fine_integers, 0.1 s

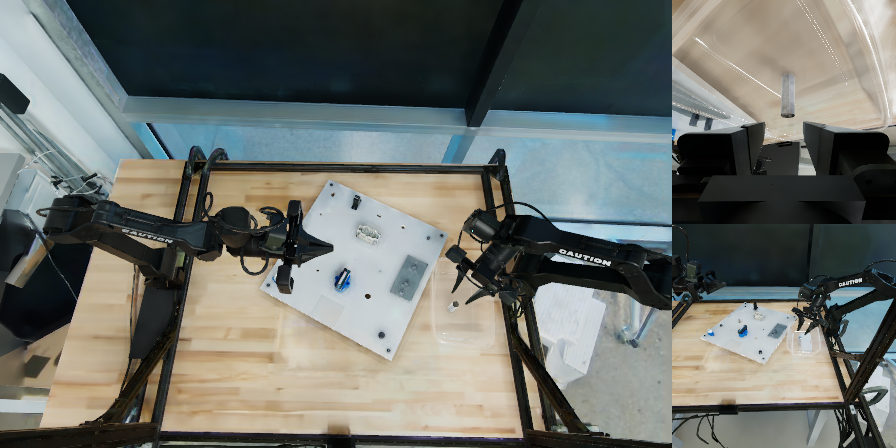R 163 44 76, 49 54 -69, -76 66 -2, 37. Camera 472 307 1023, 1 -43 -90, -100 -2 0
16285,4436,7551,-9924,21473,3976,3695

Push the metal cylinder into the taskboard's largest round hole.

16278,4449,7543,-9934,21460,3973,3592
